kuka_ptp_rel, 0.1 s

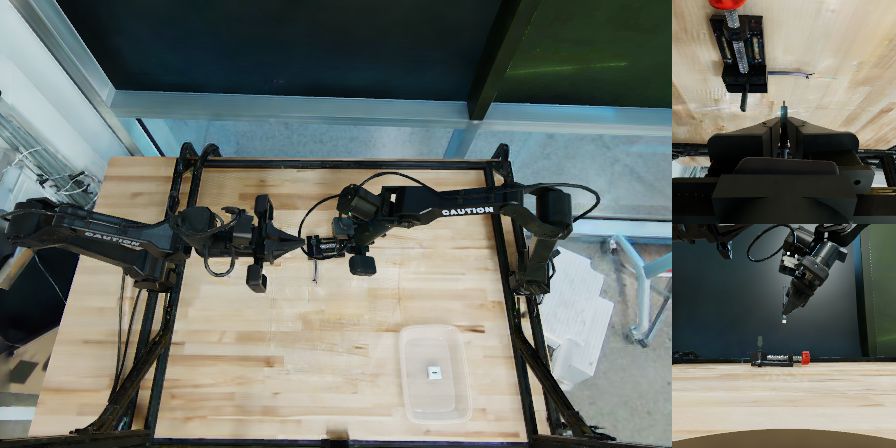R joints -11 107 78 -28 -11 -15, 464 -61 130, 56 8 -82, -12 99 1, 6. Camera 474 297 1031, 0 -42 -91, -100 0 0

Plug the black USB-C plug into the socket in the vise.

PTP_REL {A1 -0.60, A2 0.88, A3 1.23, A4 -0.53, A5 -0.55, A6 -0.96}
GRIP(0.0)
